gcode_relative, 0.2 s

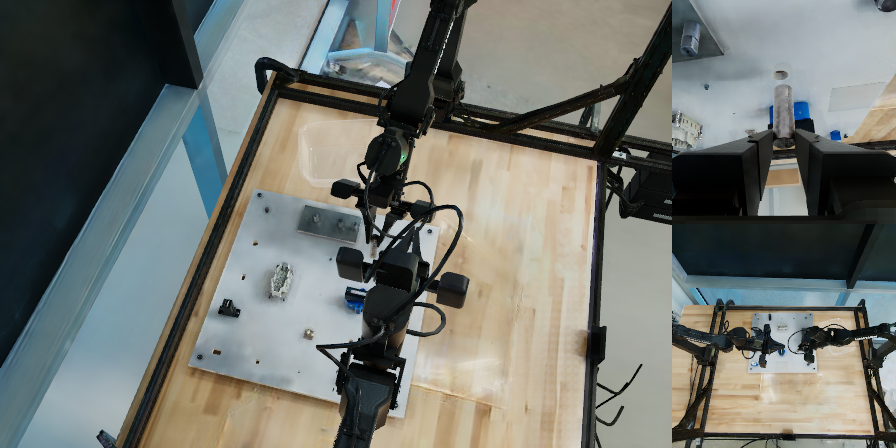R 405 -54 100, 70 -4 -71, 12 99 6, 16. Camera 986 29 1113, -50 -13 -85, -26 97 0

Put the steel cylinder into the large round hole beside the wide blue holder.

G91 G1 X4.3 Y-0.5 Z-2.1 A0.0 B0.0 C0.0 S0.0
